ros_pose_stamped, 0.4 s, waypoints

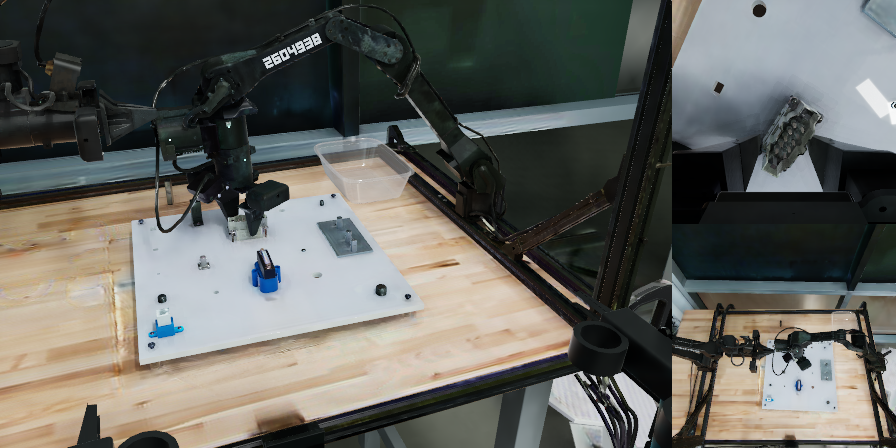R 419 -38 51, -6 0 -100, -50 86 3, 43. Camera 573 850 522, -30 -83 -47, -94 34 0
pose: {position: {x: 0.4190, y: -0.0378, z: 0.0513}, orientation: {x: 0.262, y: -0.965, z: -0.010, w: 0.029}}
gripper: {position: 0.0429}

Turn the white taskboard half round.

pose: {position: {x: 0.4282, y: -0.0360, z: 0.0543}, orientation: {x: 0.294, y: -0.956, z: -0.010, w: 0.025}}
gripper: {position: 0.0000}
